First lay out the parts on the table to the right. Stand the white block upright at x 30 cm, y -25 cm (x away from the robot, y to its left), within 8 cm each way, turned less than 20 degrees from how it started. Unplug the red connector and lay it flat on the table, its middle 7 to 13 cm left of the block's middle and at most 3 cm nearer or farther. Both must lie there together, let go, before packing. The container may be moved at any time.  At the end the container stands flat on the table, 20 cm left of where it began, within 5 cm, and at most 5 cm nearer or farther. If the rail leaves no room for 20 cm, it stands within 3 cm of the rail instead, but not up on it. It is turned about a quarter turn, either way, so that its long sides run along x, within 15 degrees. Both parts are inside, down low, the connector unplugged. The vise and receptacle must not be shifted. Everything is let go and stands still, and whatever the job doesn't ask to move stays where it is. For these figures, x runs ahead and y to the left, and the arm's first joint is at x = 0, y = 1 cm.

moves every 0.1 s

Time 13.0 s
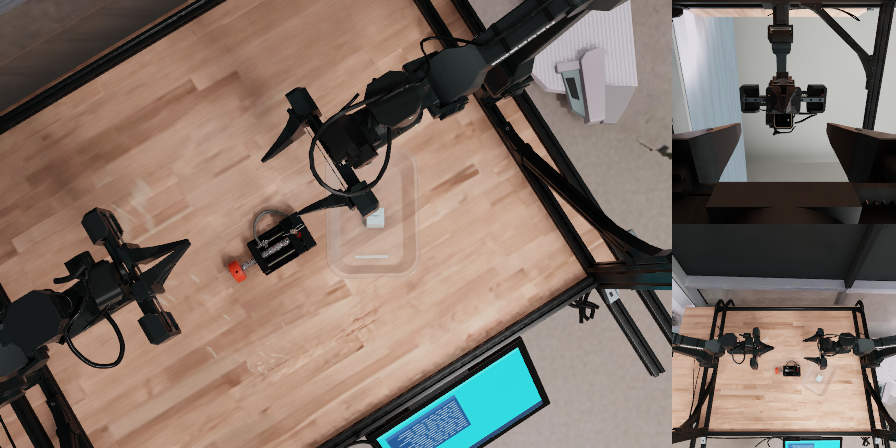C585 R485731279417510446555500416080

R505506499501502497500
R511512498503504495500
R518523498504507492500
R522528498505509489500
R516520498504507492500
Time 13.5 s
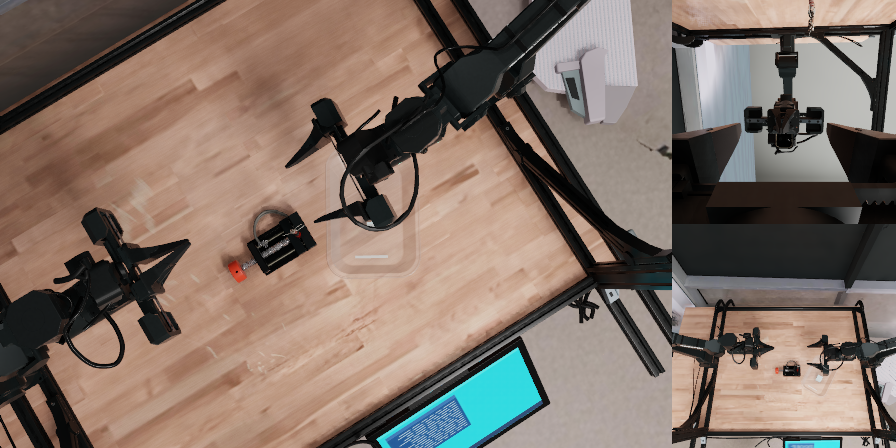C585 R493739278414522455546499411080

R517520498504507492493
R521524498504509490493
R519522498504508491495
R517521499503508491500
R521524497503508490500
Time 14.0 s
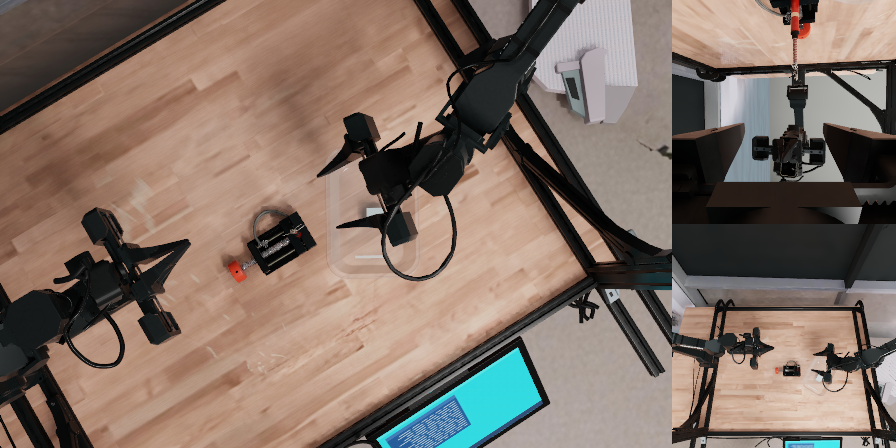C585 R501748277413536466537500407073

R519522498503507491500
R519522499503508491494
R521525498503509489494
R519521497502508491500
R518522498502507490500
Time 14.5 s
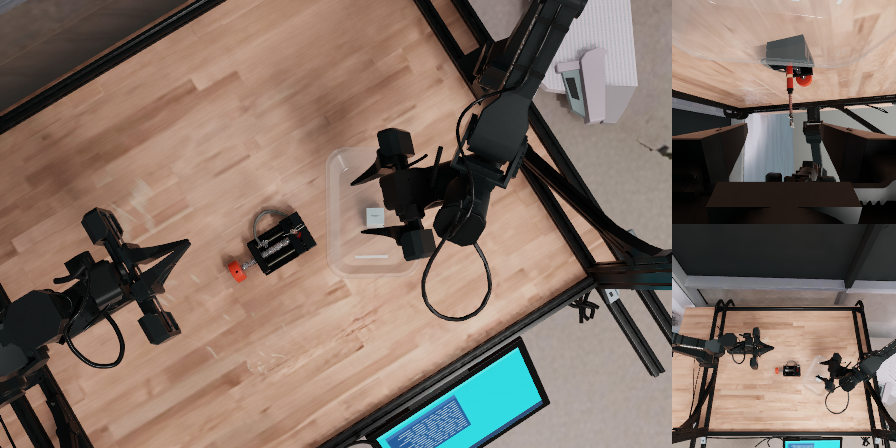C585 R512761276418553482521499402068

R520523497502507490500
R519521498501507491500
R516518499501506492494
R513515498501505493494
R511513498501504495500
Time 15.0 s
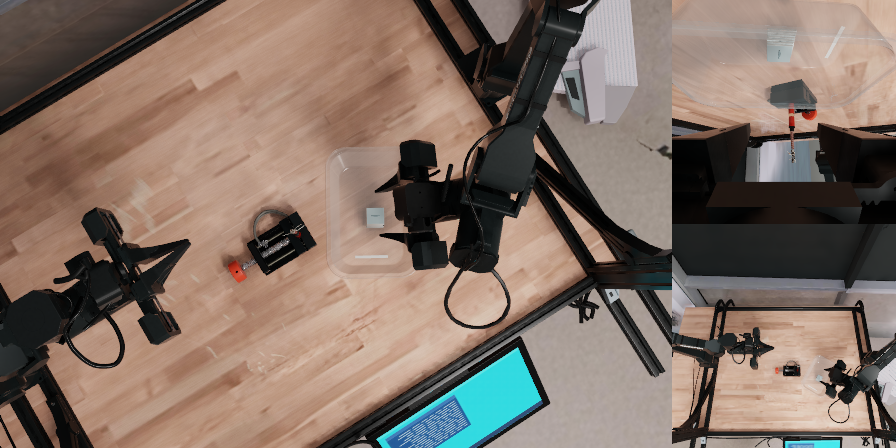C585 R520770275424564491511499401063

R509510499501504496500
R507508499500503496500
R505505499500502497500
R504505499
R504504499501501498500
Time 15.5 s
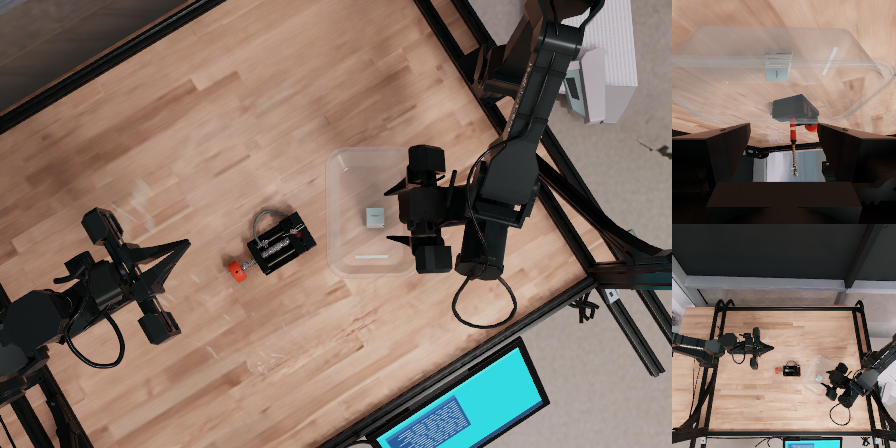C585 R524774274427569495506499400063

R504505500501502497500
R504505500500502498500
R504505500500502498500
R503503500
hold
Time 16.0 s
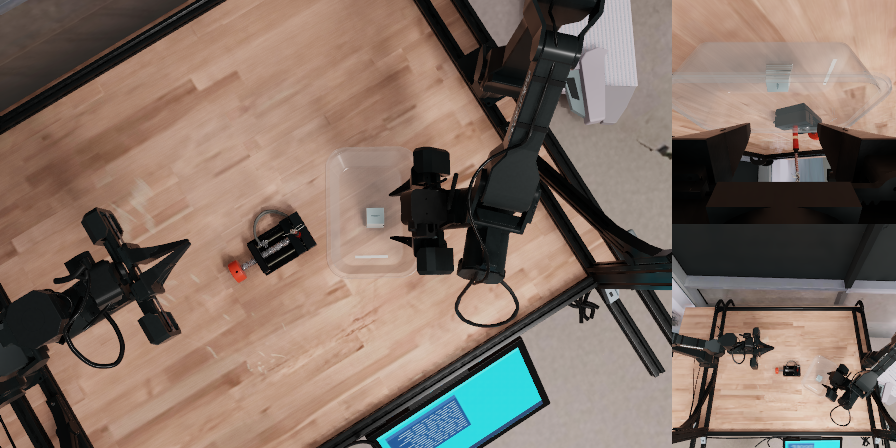C585 R526776275430571497503499400063

hold
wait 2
R499503500500500496500
R497505500500500493500
R495510501500500487500
R494512501501500483500
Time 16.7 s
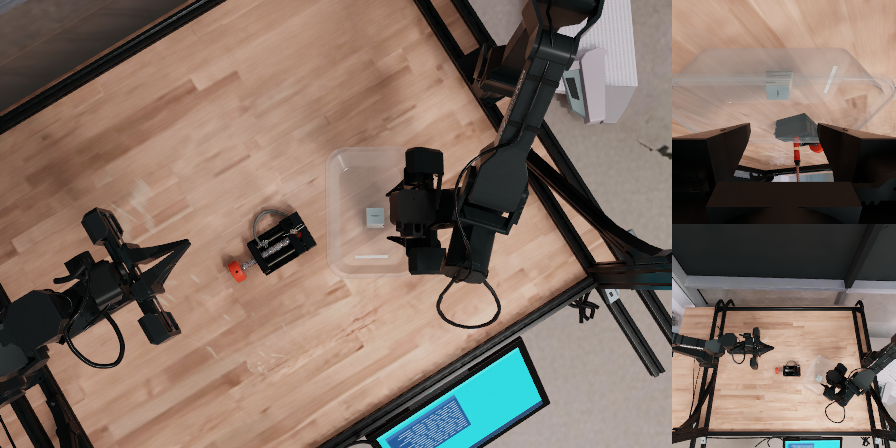C585 R524779275439579498503499400063

R494513501501500481500
R494513501501500481500
R494515501500500481500
R494517501500500481500
R494521501500500483500
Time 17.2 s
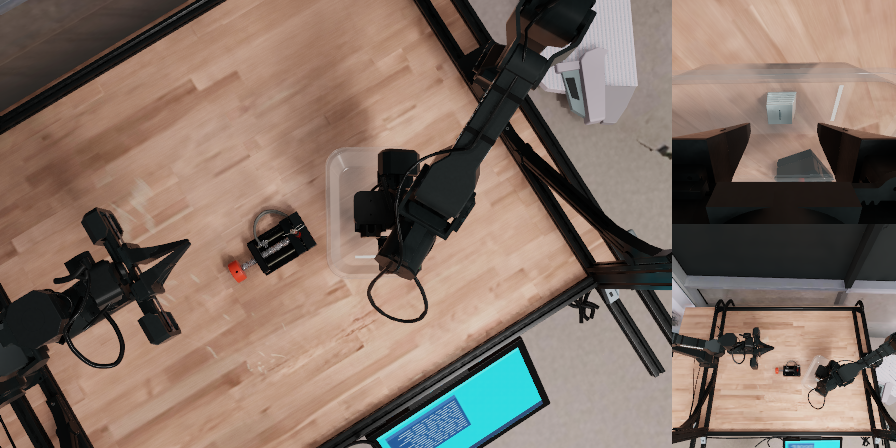C585 R521786275468595499502499400063

R495524501501499486500
R497522501501499491500
R498519499500500495500
R499511500500500498460
R501504501500500499460
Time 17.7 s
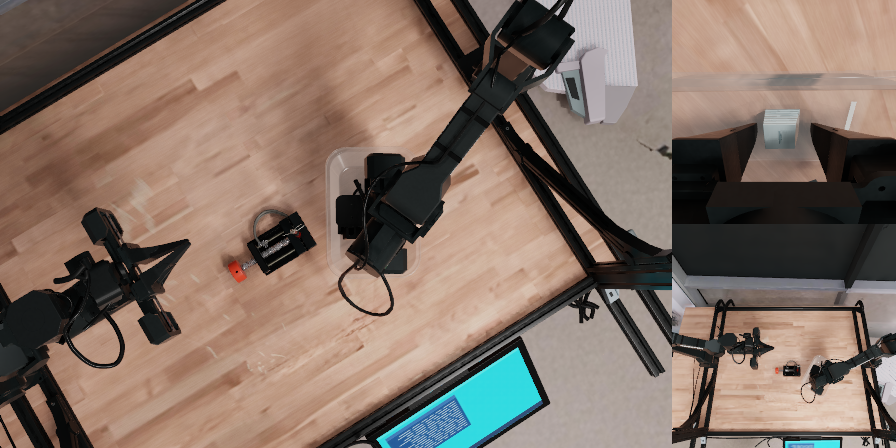C585 R519795275480598499502499400050

R500500500500500500460
R501500500500500500471
R500500500500500500471
R500500501500500500472
R500489500
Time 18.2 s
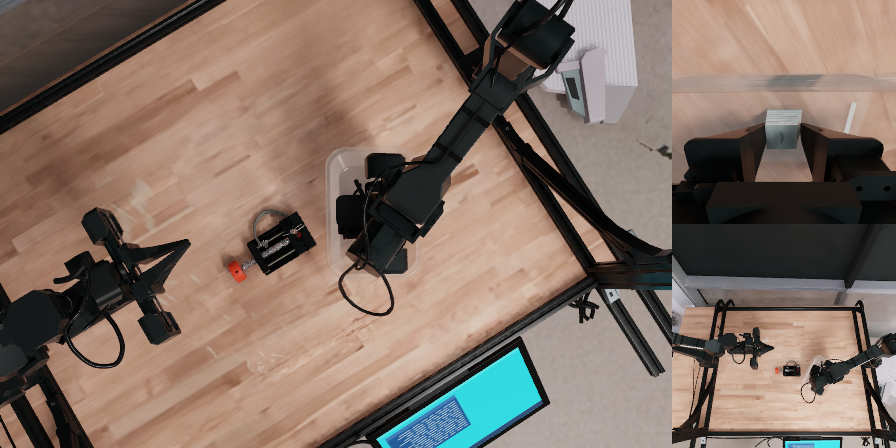C585 R519794275480598499502499400030

R501479501
R500466500
R501459501
R500465500
R501476501
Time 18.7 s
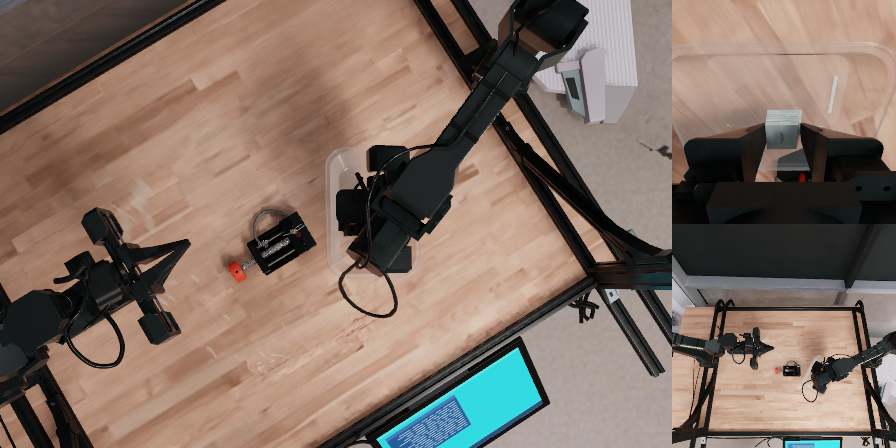C585 R520779275480598499502500400030

R500489500
R500496500
hold
hold
R494500509
R487499519
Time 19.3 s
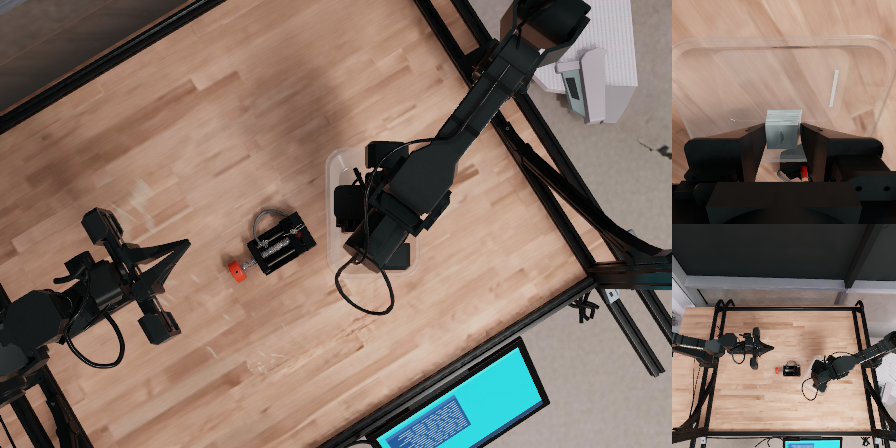C585 R519777276480598499501499400030

R482500528
R481500530
R480500531
R480499531
R481499531
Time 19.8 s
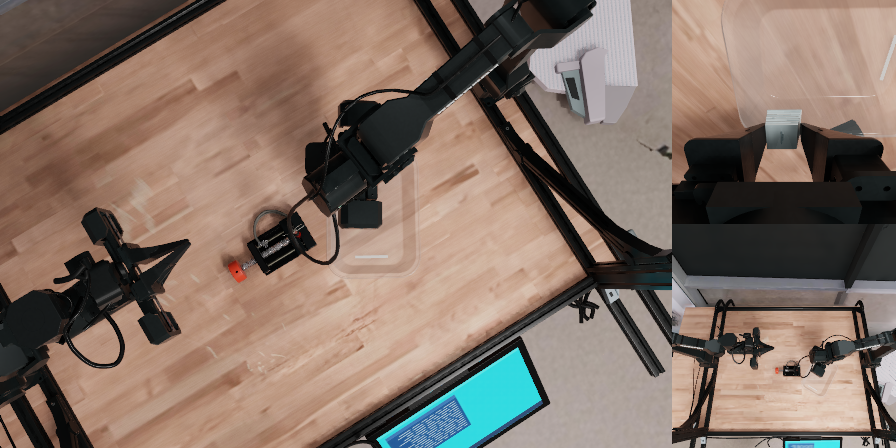C585 R508776293480598499501499400030

R481498531
R488500520
R487500520
R484501524501499501490
R479501532
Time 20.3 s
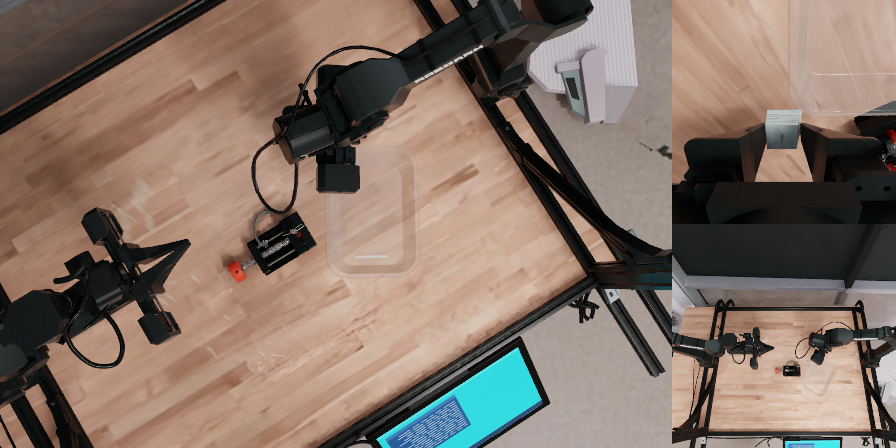C585 R500776304480598499501499400030

R486501520
R487503520
R484506524
R481509531
R487506519
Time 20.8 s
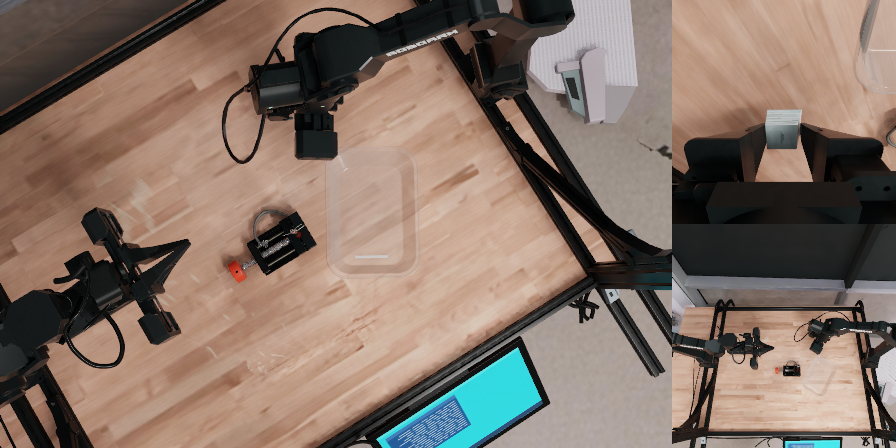C585 R491779318479598500502500400030

R487506518
R484509524
R481511531
R488507519
R488507518500499500490
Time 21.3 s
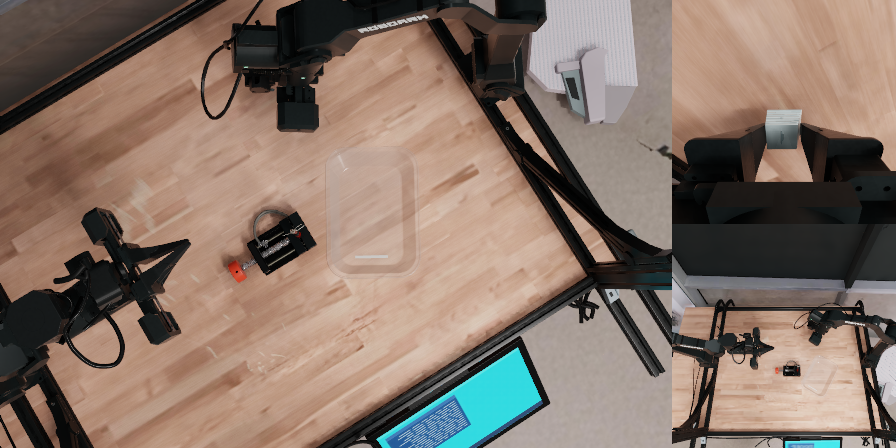C585 R484783329479598499502500400030

R483508524
R481510530
R487507519
R490509513
R491511514500499500490
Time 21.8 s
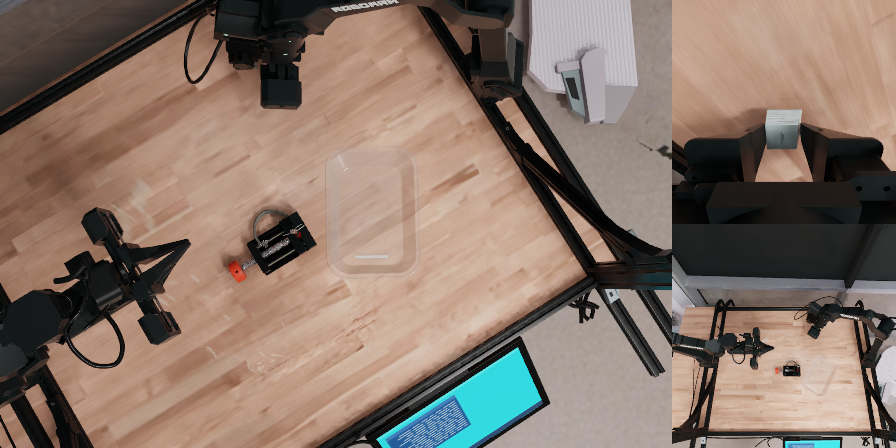C585 R477788339479598499503499400030

R491512514
R493510511
R494507508
R496504505
R497505503
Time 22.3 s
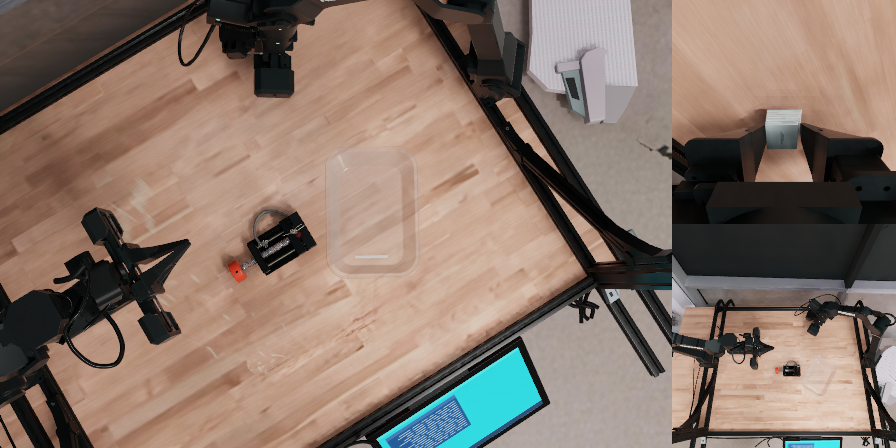C585 R475791344479598499503499400030

R498506502
R498506503
R499506502
R499506502
R499505502
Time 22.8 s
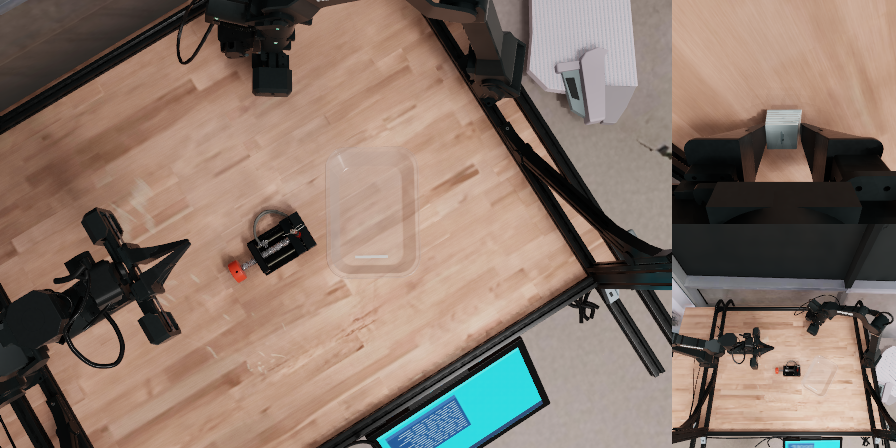C585 R473794345479598499503499400030

R500505502
R500503501
hold
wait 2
R500500500500500500521
R500501500500500500521
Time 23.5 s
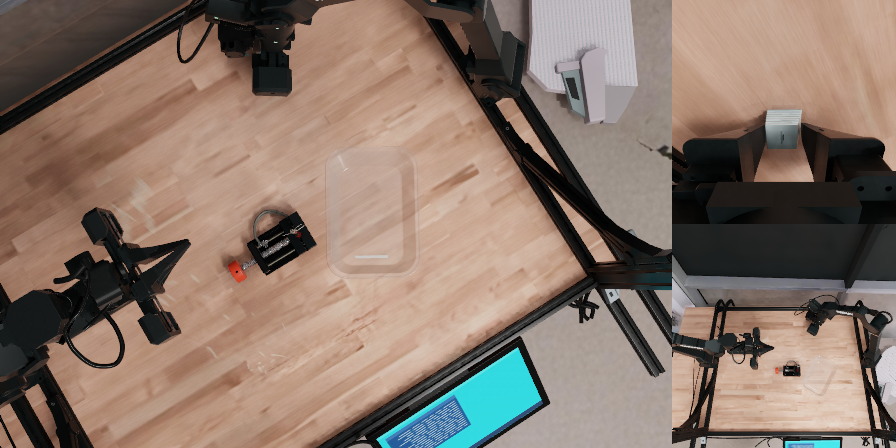C585 R473795345479598499503499400039

R500500500500500500519
hold
hold
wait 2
R500488500
R501476500
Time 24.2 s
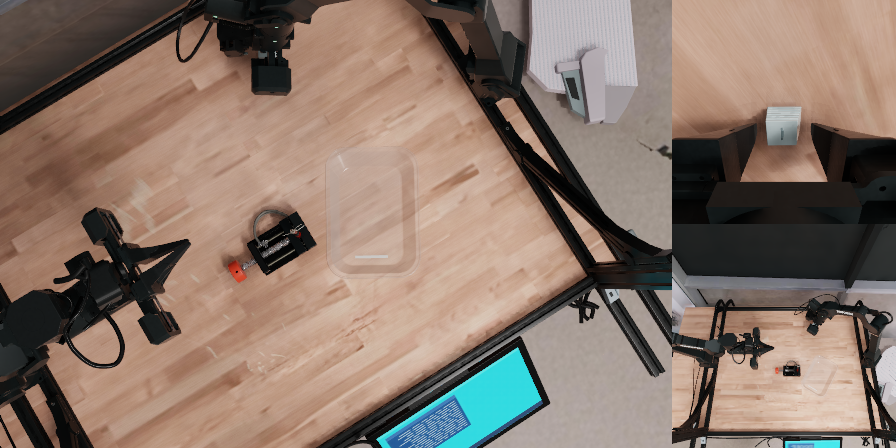C585 R473792345479598498503499400050

R505466489500494505500
R509463477500489509500
R512474469499486511500
R513485468498485512500
R509495480499491508500
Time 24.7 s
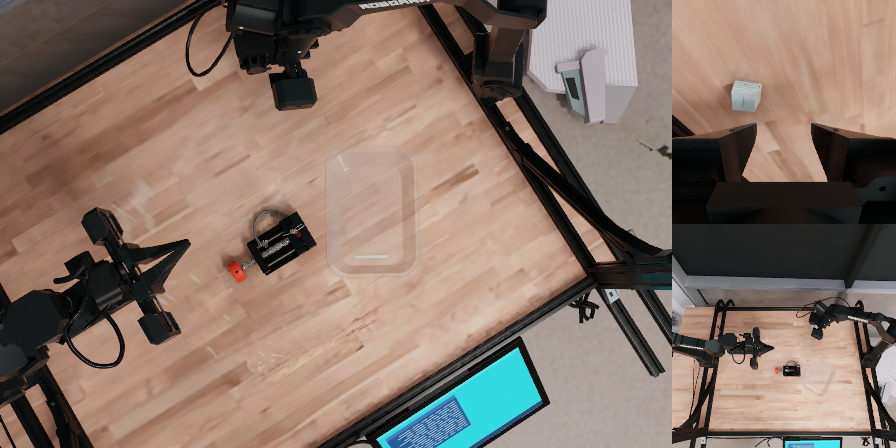C585 R478779334465593491523499403050

R509494480498491508495
R512493473497488510495
R509495479497490507500
R508495479497490508500
R510493473496487510500
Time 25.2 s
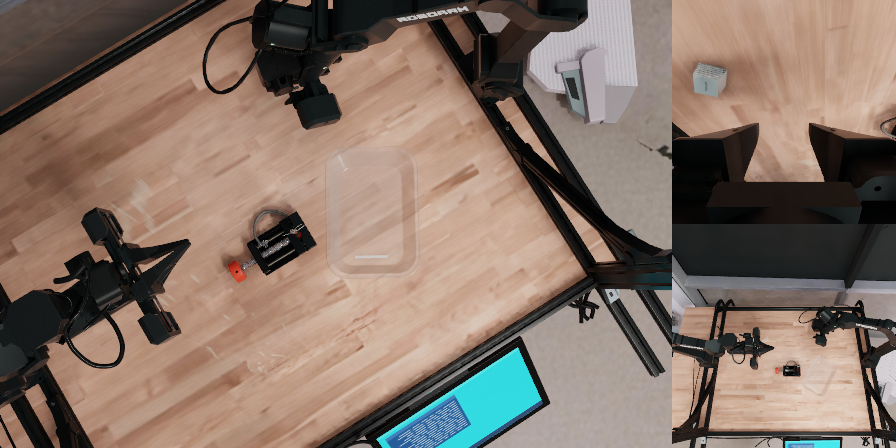C585 R482777325456588482536499407046

R512494464495484512500
R511494465494484512500
R510496466493484511495
R509496465492484511495
R507497465492484510500
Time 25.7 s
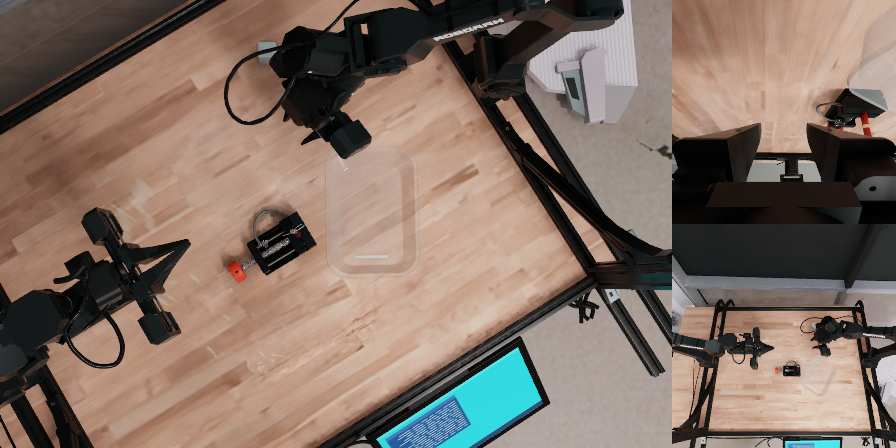C585 R488774305448573456563499423042

R507498465492484510500
R506498466492484509500
R505500465491483509500
R504500466490484508500
R504501470491486506500
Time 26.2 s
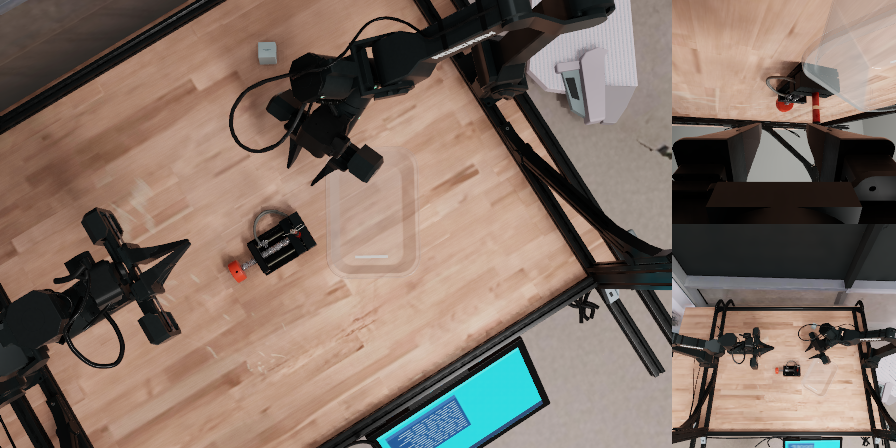C585 R490773288453556432582499443042

R503501479494490504500
R502501483495492503500
R502501485495493503500
R502501486496493503500
R502501489497495502500
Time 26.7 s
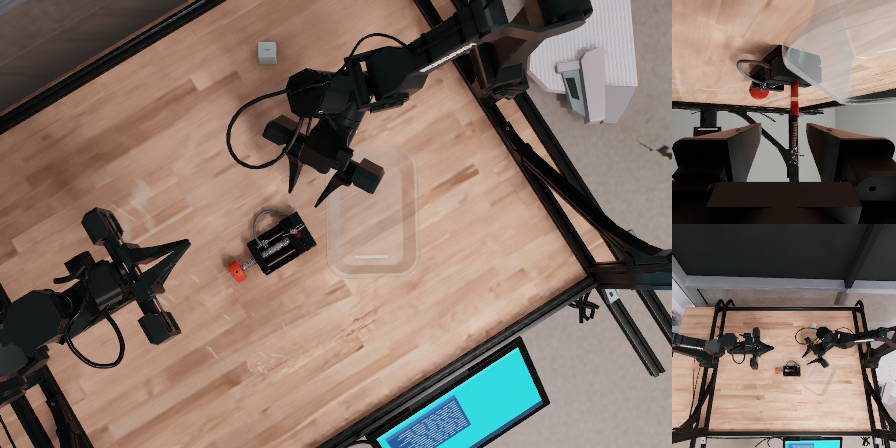C585 R491774280460548422589499454042

R502501491497496501500
R501501494498497501500
R501501495498497501500
R501501495498497500500
R501500494498497501500
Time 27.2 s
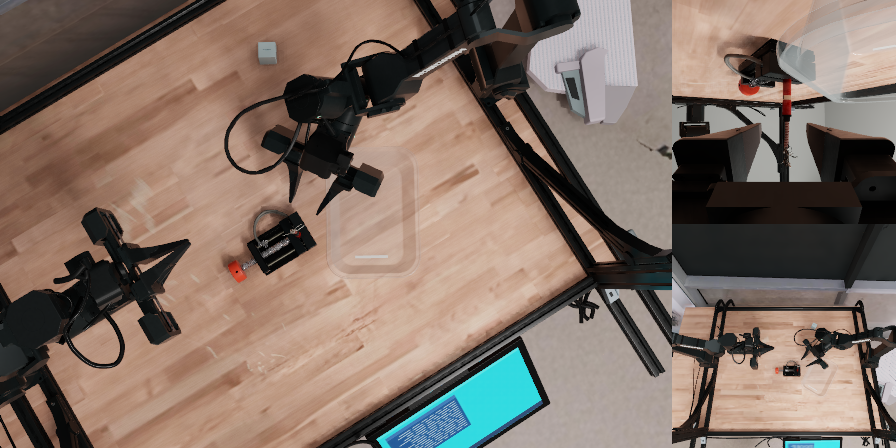C585 R492774277464544418591499459042

R501500493498497501500
R501500496
R501501498
hold
hold
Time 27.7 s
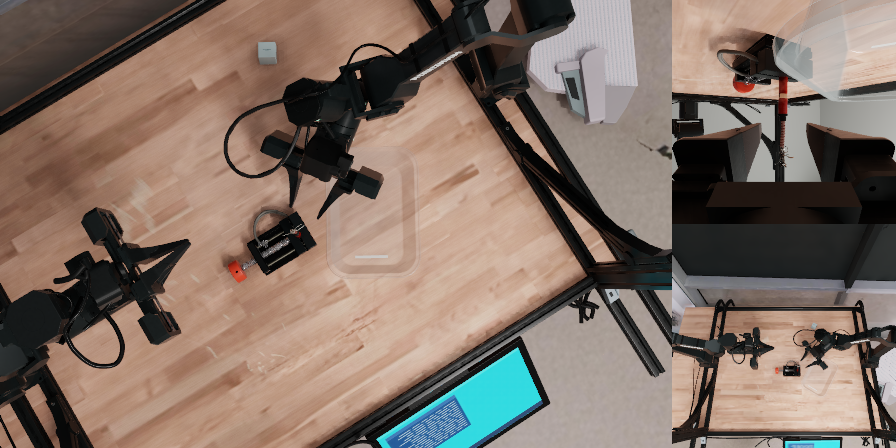C585 R492774275465542416592500462042

hold
R498503493
R495506487
R492507482
R491508481
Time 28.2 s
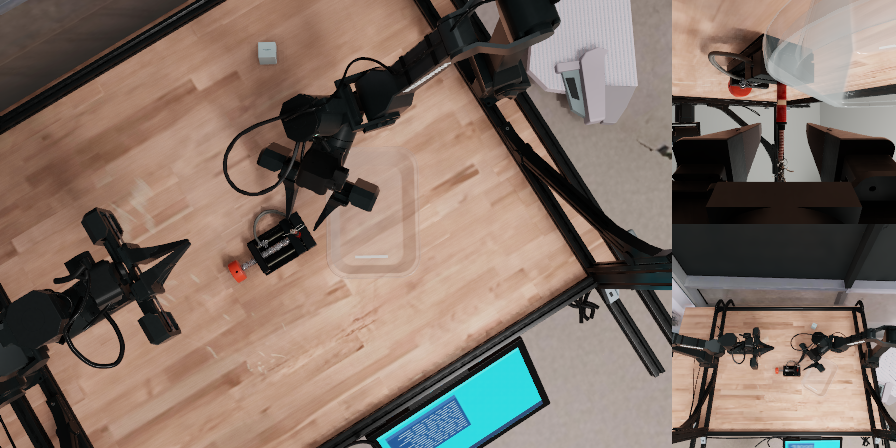C585 R490777270466543416592499462042

R492507483
R494506486
R497502492500500500460
R498501498500500500460
R499500501500500500473
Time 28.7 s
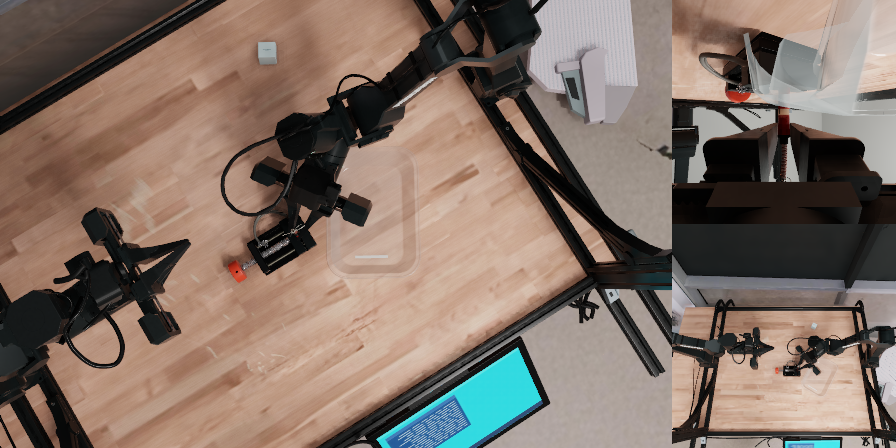C585 R488779266465543417592499461011

R501500500500500500491
R501500500500500500491
R501500500500500500491
R500500502
R498500503
R499476503
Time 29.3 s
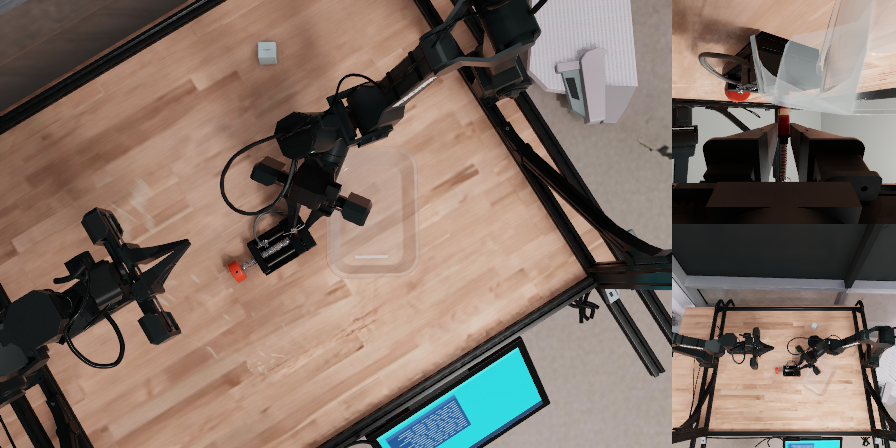C585 R488777266465542416592499461011

R500452502
R499462501
R500488500
hold
hold
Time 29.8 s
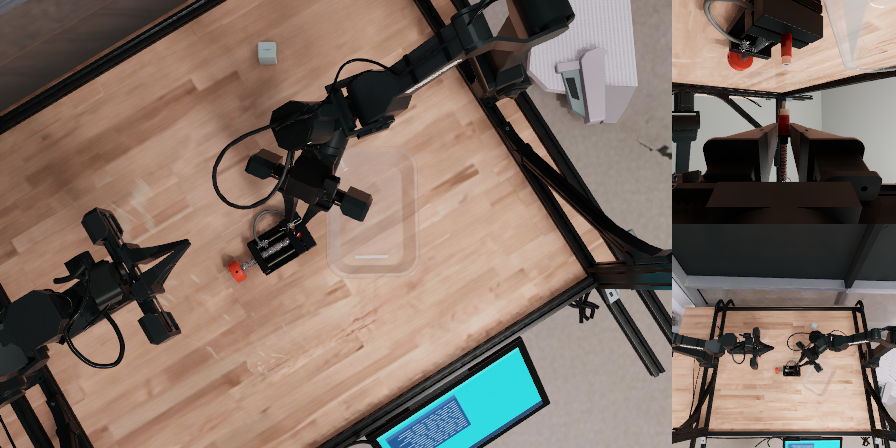C585 R487767267465543417592499461011

hold
R501501504503501498491
R501502509506503497491
R500503515510506494491
R500503520513507493491
R500503523515508491491
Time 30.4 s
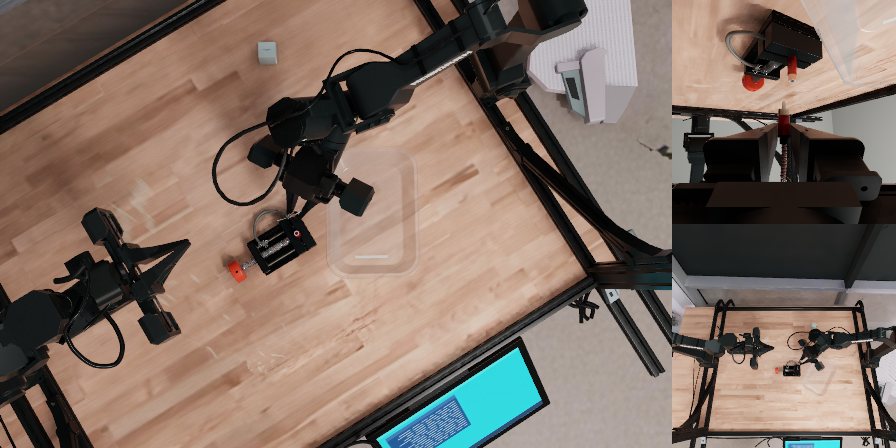C585 R488769273464558427589498454011

R501503523515508490491
R500503524514509490491
R501503524514508490491
R501504524514508489491
R501505524514508488491
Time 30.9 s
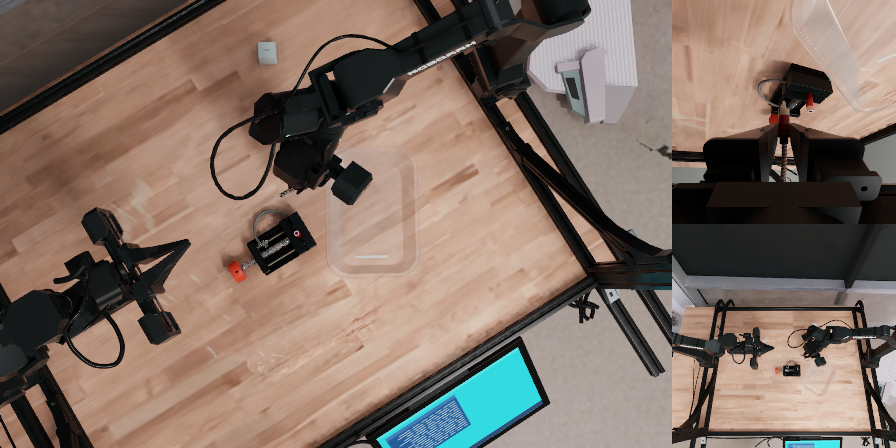C585 R488771285468580450581495441011

R501506525513508488491
R501505525513508488491
R502506525512508487491
R502507526512508487491
R502509526511508486491
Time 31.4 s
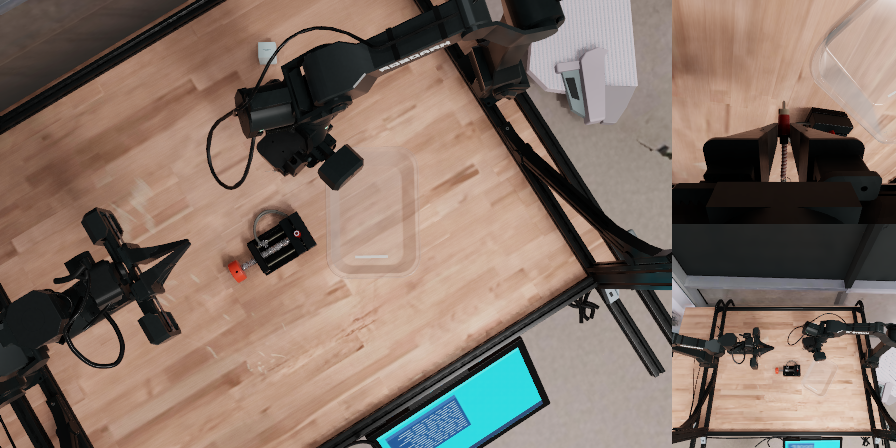C585 R489774298483595472571493430011

R502510527511508486491
R502511527511508485491
R502513528511508485491
R502513528509508485491
R502515528508508485491
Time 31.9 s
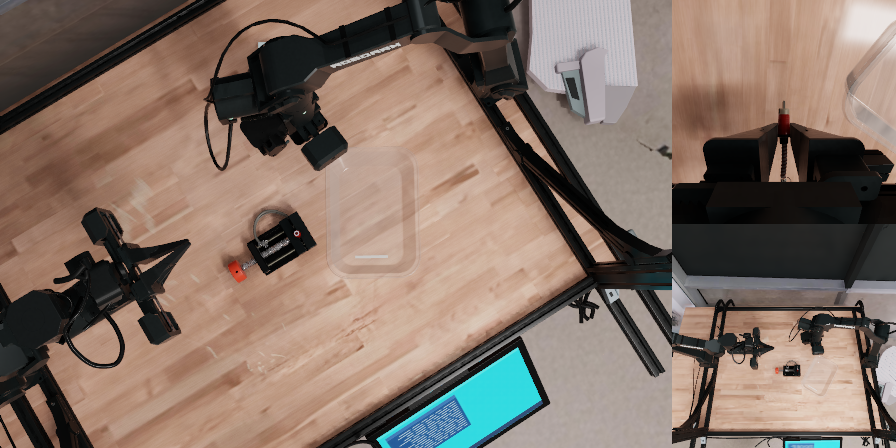C585 R490781312506599491558489419011

R502515529508507484491
R502515527508507484491
R501509517505504490491
R501510512503503493491
R500512511503502493491
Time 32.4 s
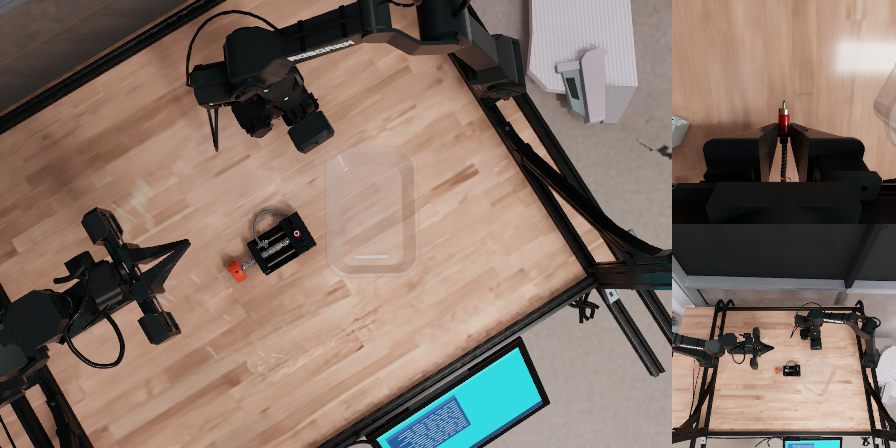C585 R491788321525597499549486414011

R500513512504502493491
R501510509503502494491
R500506506502501496491
R500505503501501497491
R500506502
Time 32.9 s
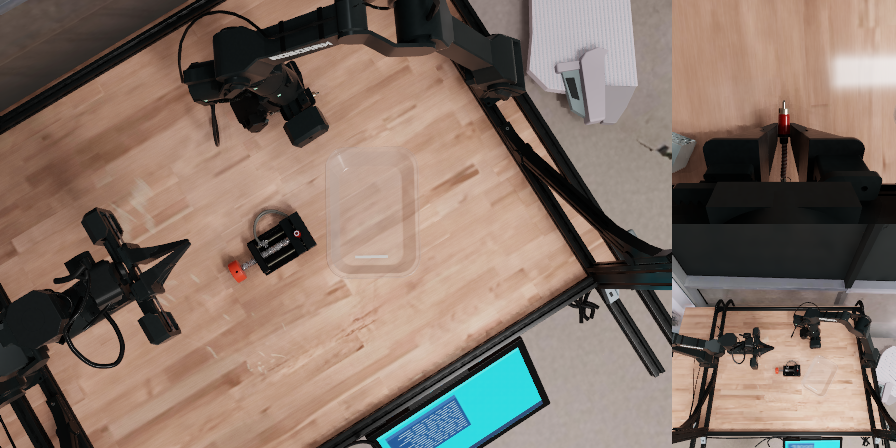C585 R491792325533594502546486412011

R500506502501500498491
R500505502
R499505502501500498491
R499505502
R499504502
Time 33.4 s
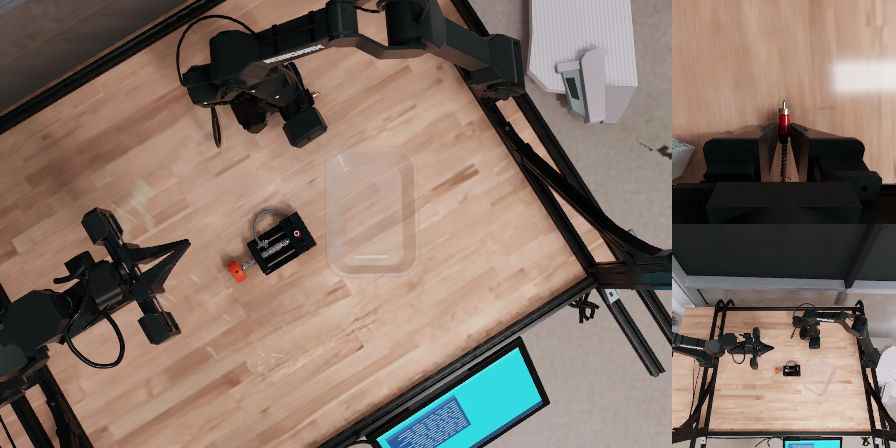C585 R491795326536593503545486412011

hold
hold
hold
hold
R500499500501500499519
R500499500501500500519
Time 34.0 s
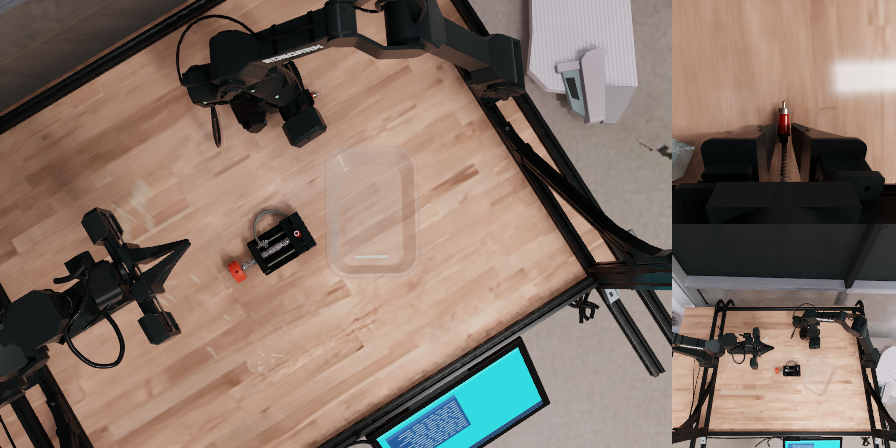C585 R491795326536593504545486412020

R500500500500500500515
hold
hold
hold
hold
R498492501500501504500
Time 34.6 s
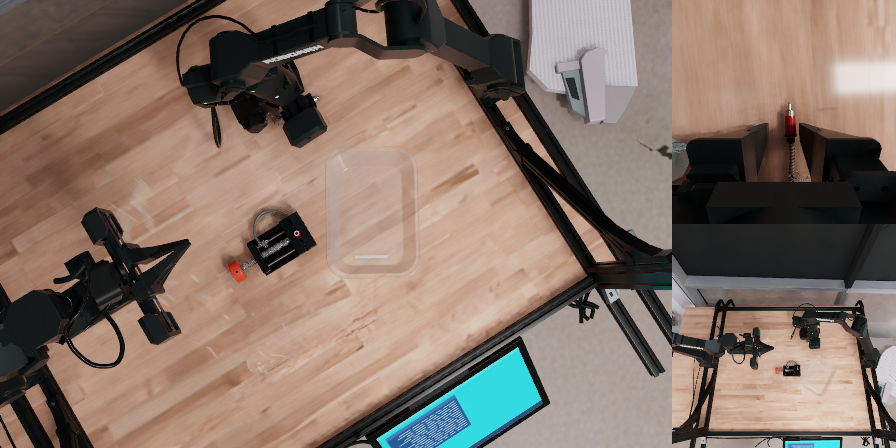C585 R491795326536593504545486412028

R498486501499501508500
R497481503497503513500
R497481506496505516500
R496484509496508517507
R496489510495508517507
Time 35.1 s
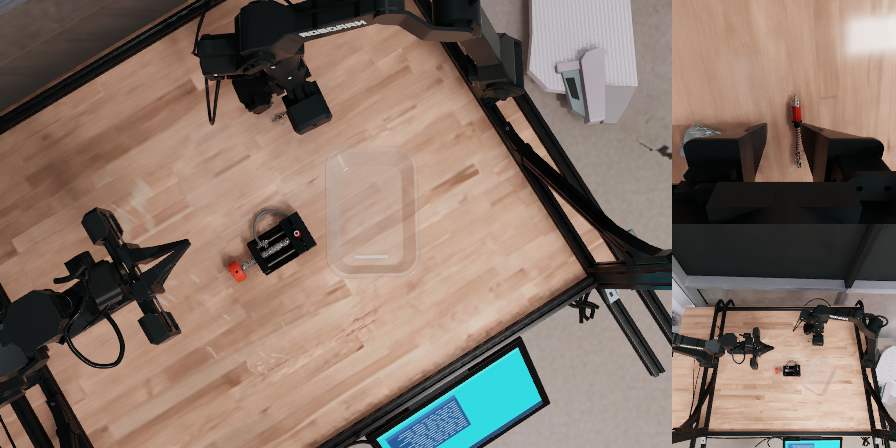C585 R489786329512599497540492409032

R497493512495509517509
R497495513496510517505
R497497514497510517508
R497498514497510517506
R497498514497509517508
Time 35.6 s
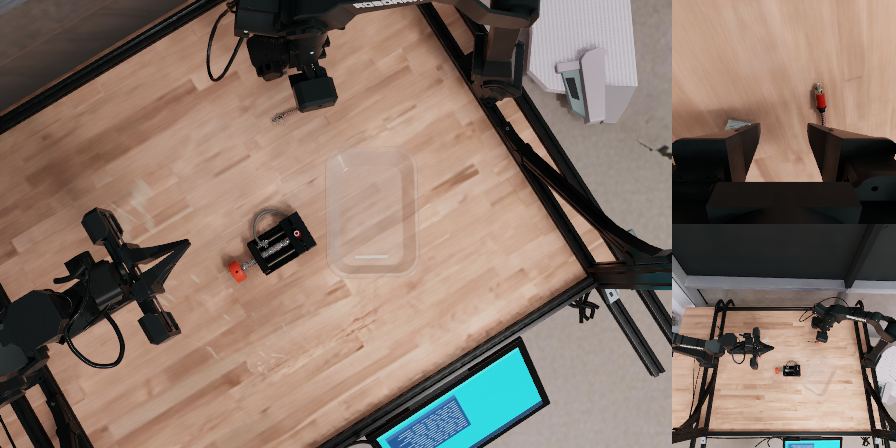C585 R488784336481598491527496404045

R497498514497510517506
R497497514498510517508
R497498512499508515506
R498498509499505511500
R499499507500504509505
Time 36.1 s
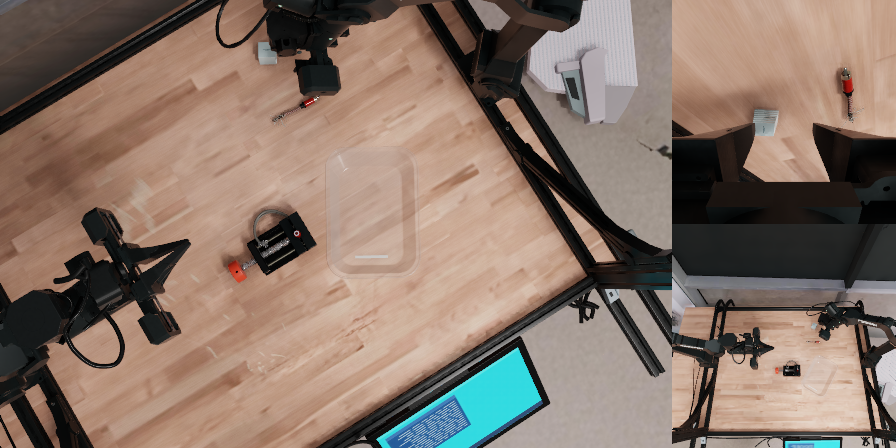C585 R486783342457590492514498401055

R499499507500504508505
R499499506500504507500
R499499506500504507500
R500499504500503505500
R500500504500503504500
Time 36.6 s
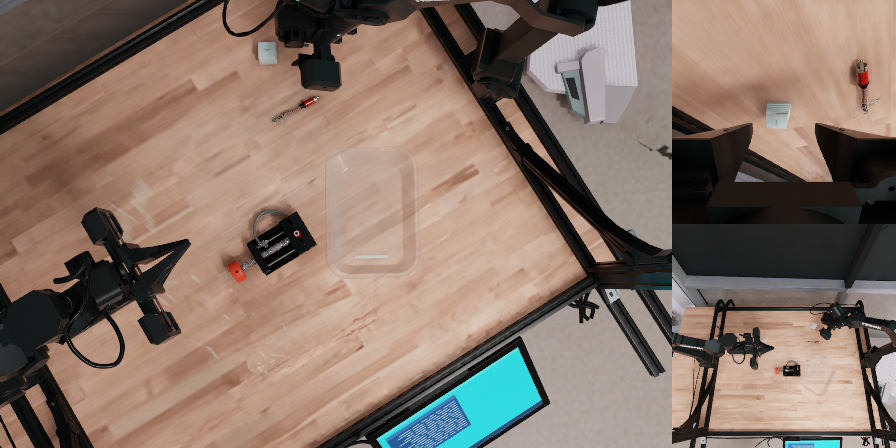C585 R486783345447584495508500400058

R499499504500503505500
R500500503500502504500
hold
hold
hold
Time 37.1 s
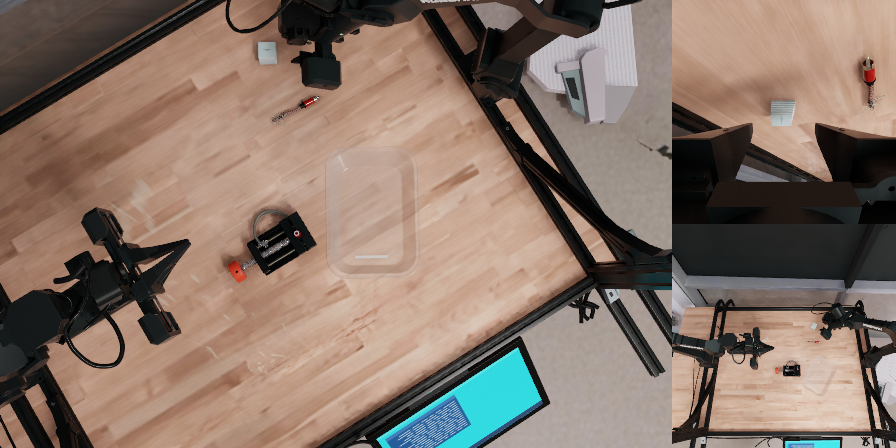C585 R485783346443582497505500400058

hold
R496501499500499496500
R492502500500499493500
R486504500501499488500
R482506500501499485500
R481508500501499483500
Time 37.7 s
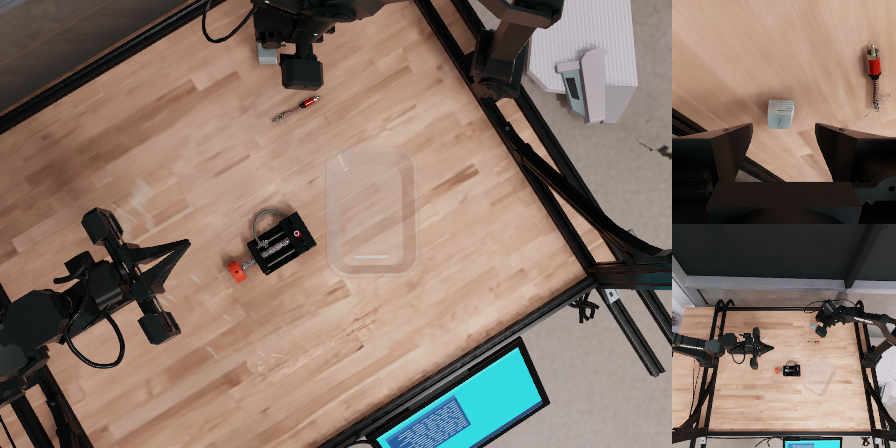C585 R481784345456590497507500400058

R481511501501499482500
R485516500502499485500
R488521500501499488500
R493521500501499493500
R496518500501500496500
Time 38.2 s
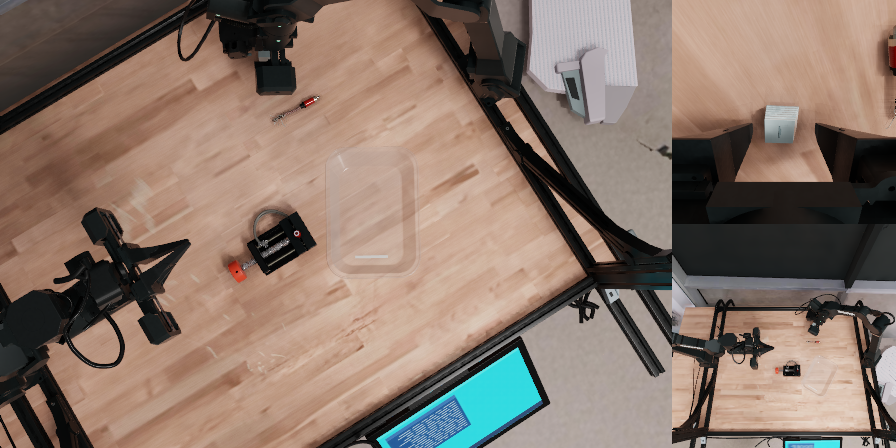C585 R474794345479598498509500400058

R499510500500500498460
R500503500500500499460
R499499501500500500460
R500500501500500500471
R499499500500500500471
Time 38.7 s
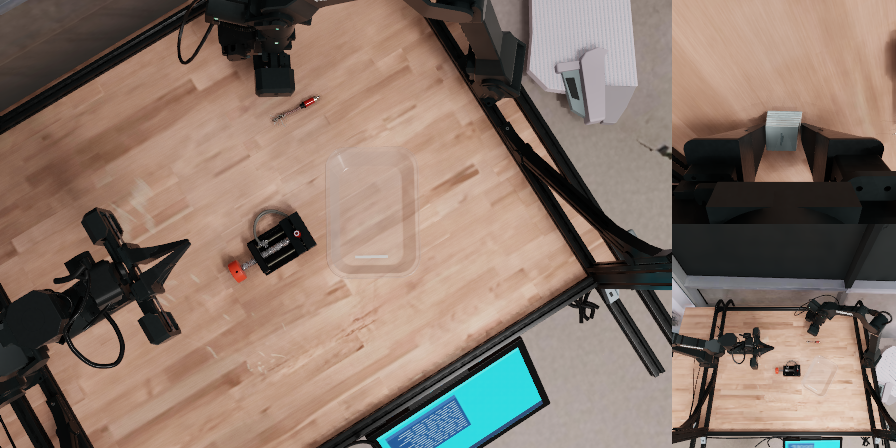C585 R474795345480598498509500400030

R500501500500501500471
R499492500
R500485501
R500476501
R500471500
R500476500
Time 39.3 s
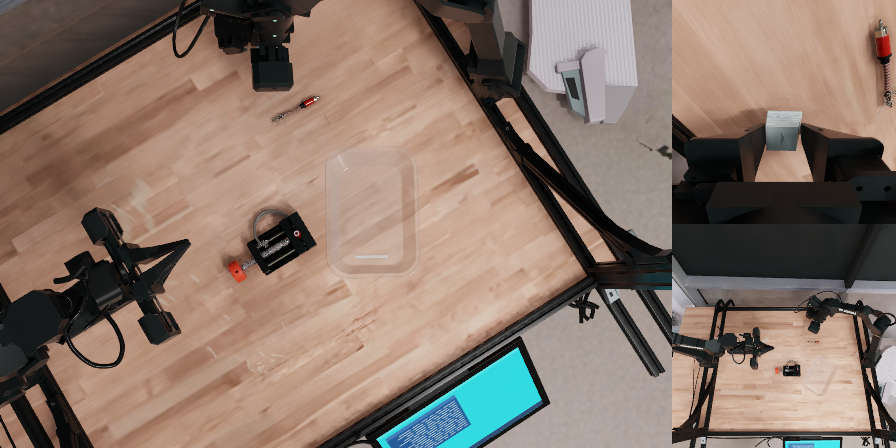C585 R474787345480598498509500400030

R500483500
R500492500
R500497500
hold
hold
R505498491
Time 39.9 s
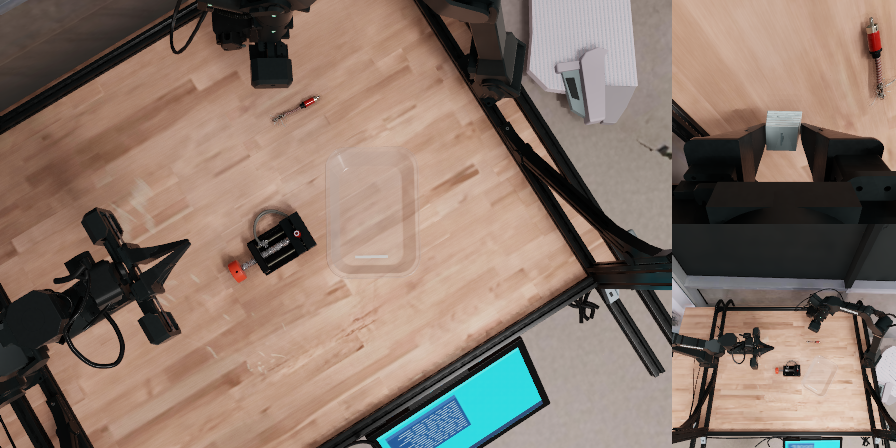C585 R474783345480598498509500400030

R511497481
R517497473
R518496470
R518496470
R518496470
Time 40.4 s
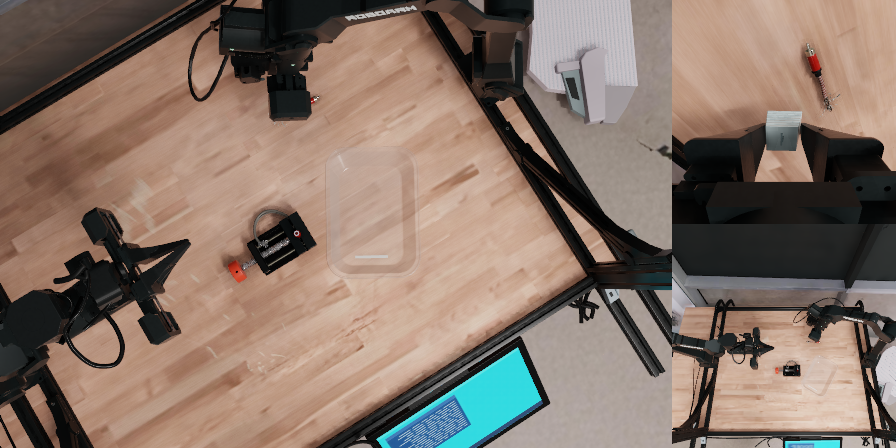C585 R481780332479598498509500400030

R519496469
R519495469
R512497481
R512497481
R516497475
